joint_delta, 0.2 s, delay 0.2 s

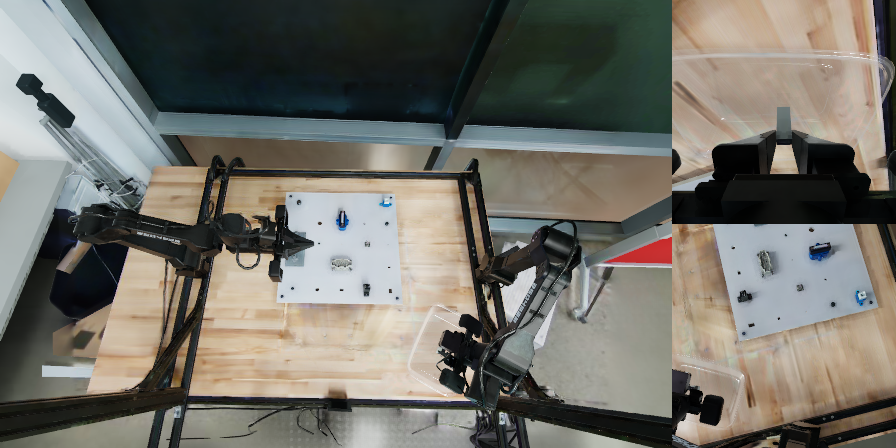R joints 65 94 63 -57 22 91, 180 231 81, 34 -14 -93, 45 89 3, 16. Camera 477 290 1023, 0 -41 -91, -100 -2 1

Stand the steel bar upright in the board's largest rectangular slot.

R420372479478509344484
